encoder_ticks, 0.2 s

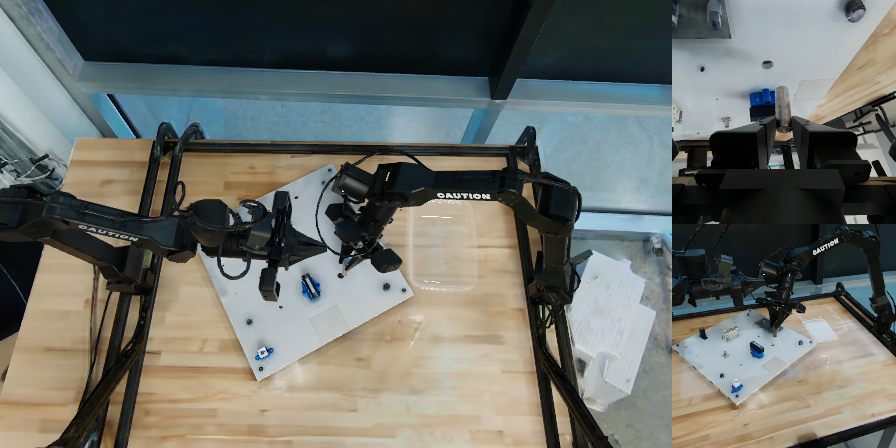R joints -17 112 84 -42 -38 -45, 446 -23 112, 43 51 -74, -62 77 17, 16. Camera 457 301 1037, 1 -41 -91, -100 -3 0
1860,3327,3008,1571,1617,1540,16

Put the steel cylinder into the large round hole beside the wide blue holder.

1863,3339,3009,1586,1618,1541,0
